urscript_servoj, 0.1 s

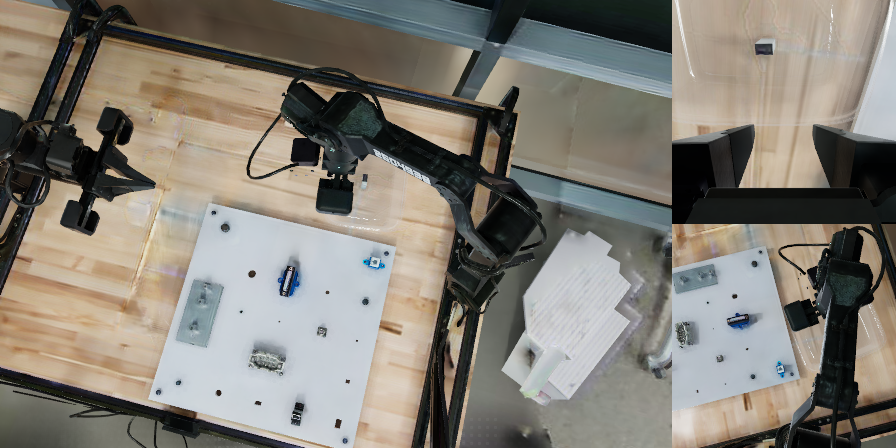R joints -25 98 74 -63 -2 -33, 287 -132 113, 6 0 -100, -13 99 0, 45. Camera 219 151 989, 5 -21 -98, -97 -24 0
servoj([-0.4439, 1.7032, 1.2919, -1.0998, -0.0299, -0.5714])
rq_move(110)

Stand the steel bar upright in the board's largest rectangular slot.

servoj([-0.4478, 1.7478, 1.3216, -1.1315, -0.0047, -0.5744])
rq_move(111)
